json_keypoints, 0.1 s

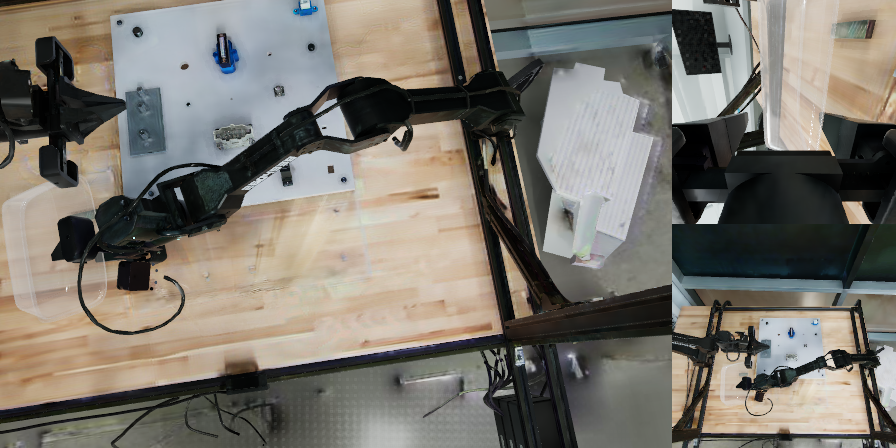R 674 151 89, 91 10 -41, -41 -6 -91, 79. Camera 310 355 983, -3 -21 -98, -99 14 0
{"arm": {"points": [565.8, 139.5, 138.8, 694.6, 154.1, 134.2, 654.3, 148.6, 44.3]}}

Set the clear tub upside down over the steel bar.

{"arm": {"points": [566.9, 139.0, 134.9, 695.3, 153.6, 121.9, 648.3, 147.9, 34.1]}}
